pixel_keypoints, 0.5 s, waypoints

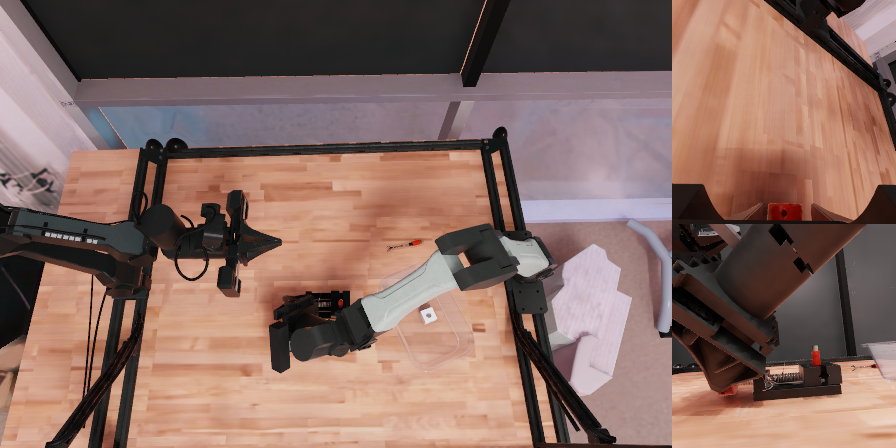R -105 183 1037, -77 -16 62, -2 -96 -27, 42. Camera 1055, 1 -41 -91

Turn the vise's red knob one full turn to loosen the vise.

R495647505454641505453607506
